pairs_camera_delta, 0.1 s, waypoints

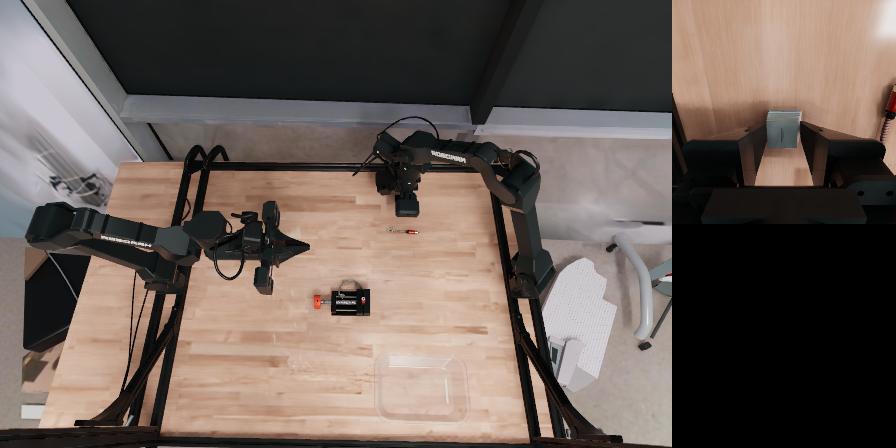R 194 -74 1171, 2 44 90, -3 90 -44, 29. Camera 1042, -1 -44 -90

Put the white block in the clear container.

position x=-1 y=-13 z=-40 rotation rx=+0.3 ry=+0.2 rz=+0.3 grip=-11
